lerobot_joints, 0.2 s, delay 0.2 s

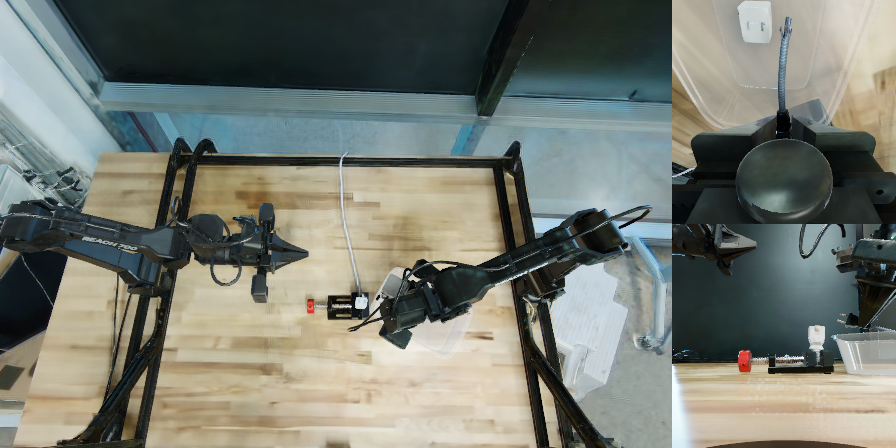R joints 18 96 65 -46 18 45, 338 57 86, 31 -22 -93, 48 87 -5, 14. Camera 472 295 1025, 1 -42 -91, -100 -2 0
{"j1.pos": 18.4, "j2.pos": 95.6, "j3.pos": 64.6, "j4.pos": -45.7, "j5.pos": 18.1, "j6.pos": 44.7, "grip.pos": 18}

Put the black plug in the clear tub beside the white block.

{"j1.pos": 14.9, "j2.pos": 99.8, "j3.pos": 71.7, "j4.pos": -56.7, "j5.pos": 9.7, "j6.pos": 53.3, "grip.pos": 0}
